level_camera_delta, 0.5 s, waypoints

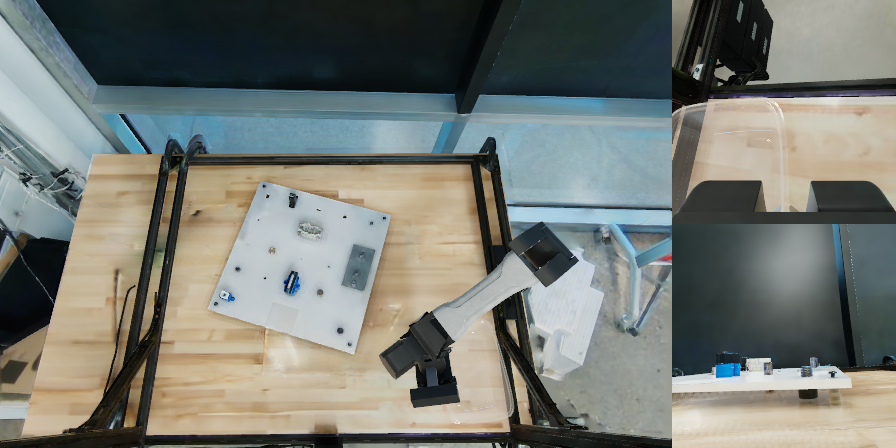R 247 1030 63, 34 77 -54, -93 34 -11, 5. Camera 1081, 1 92 39, 100 -1 0

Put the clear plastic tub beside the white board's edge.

R422401520501536498495
